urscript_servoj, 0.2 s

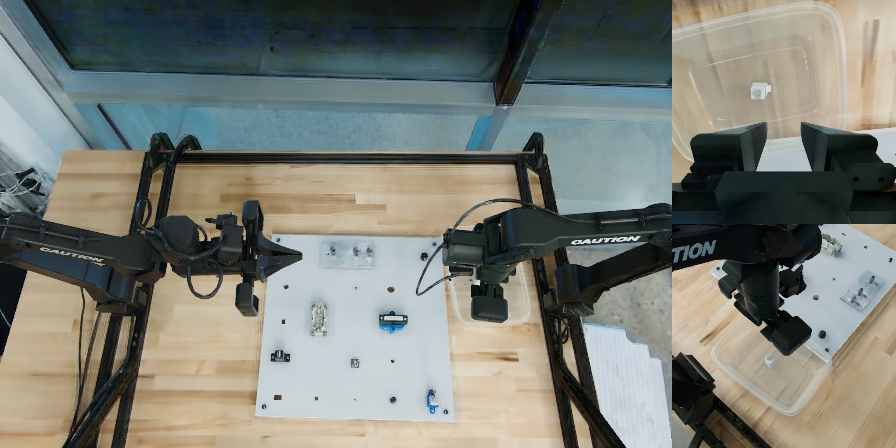R joints -5 73 50 -68 0 2, 188 -17 98, 0 0 -100, 13 99 0, 34. Camera 475 296 1021, 0 -43 -90, -100 -1 0
servoj([-0.0901, 1.2698, 0.8786, -1.1813, 0.0002, 0.0417])
rq_move(148)

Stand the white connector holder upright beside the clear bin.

servoj([-0.1495, 1.2706, 0.8304, -1.1320, 0.0002, -0.0078])
rq_move(145)
